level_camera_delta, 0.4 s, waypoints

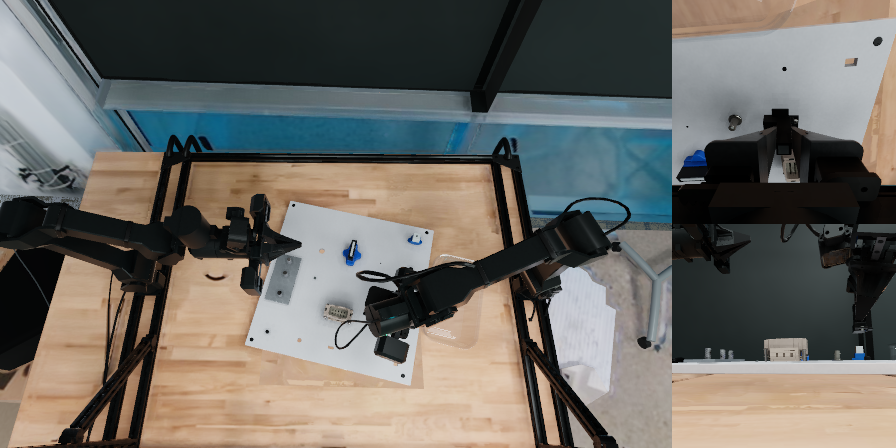R 112 924 203, -25 96 9, -31 0 -95, 13. Camera 1022, 0 91 42, 100 0 0

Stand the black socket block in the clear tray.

R616504496500497499487
